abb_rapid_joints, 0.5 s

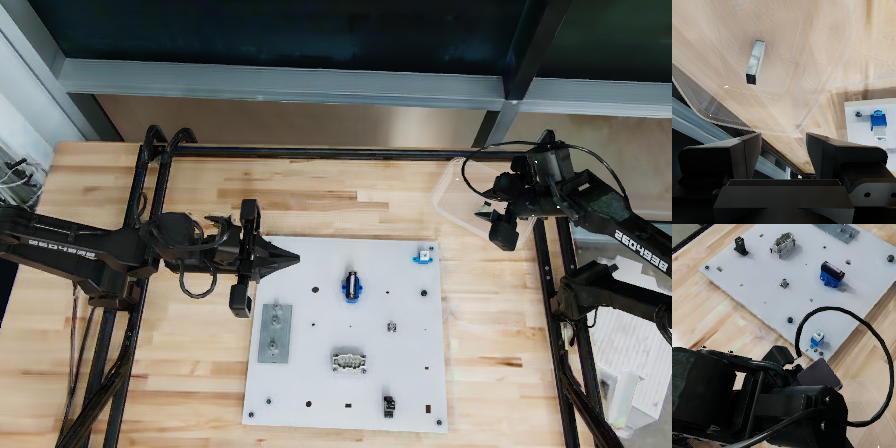R joints -61 54 29 -28 -21 -36, 176 -187 109, 59 -31 -75, 35 93 -12, 42. Camera 466 293 1034, 1 -42 -91, -100 -3 0
MoveAbsJ [-60.7,53.9,29.0,-28.1,-21.3,-35.6], vmax, fine, tool0;
g_MoveTo 42.0;

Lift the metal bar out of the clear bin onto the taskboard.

MoveAbsJ [-70.4,61.3,31.4,-31.0,-24.5,-41.7], vmax, fine, tool0;
g_MoveTo 41.6;
